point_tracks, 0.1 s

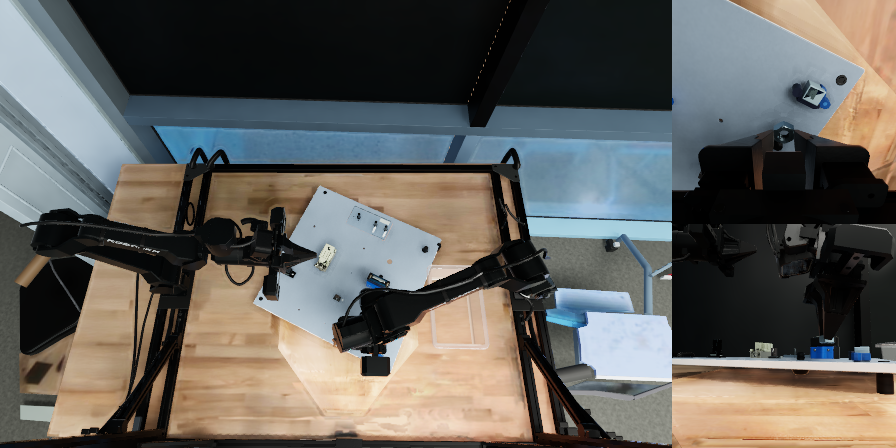R 76 266 963, -13 41 90, -1 91 -42, 19. Camera 1056, -1 -42 -91
0: (380.2, 327.4, 0.855)
1: (368.2, 328.4, 0.972)
2: (368.6, 345.1, 0.955)

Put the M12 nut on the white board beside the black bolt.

0: (374.1, 330.1, 0.866)
1: (363.1, 334.6, 0.979)
2: (363.2, 343.2, 0.970)
